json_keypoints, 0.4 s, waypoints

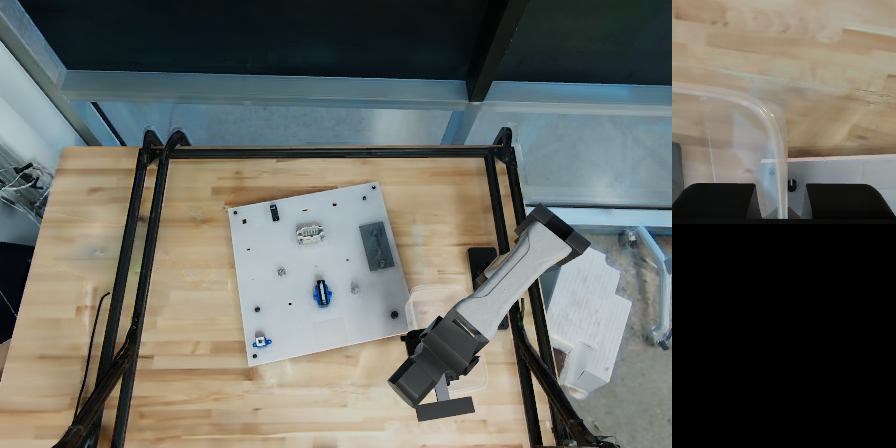R 207 143 152, -1 -3 -100, 99 13 -1, 5. Camera 381 306 1074, -2 -41 -91, -100 2 2
{"arm": {"points": [207.8, 146.9, 271.6, 194.9, 141.8, 151.8, 219.3, 145.1, 151.5]}}

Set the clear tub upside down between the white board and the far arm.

{"arm": {"points": [269.8, 110.1, 342.0, 315.2, 112.4, 230.5, 332.9, 114.3, 239.6]}}
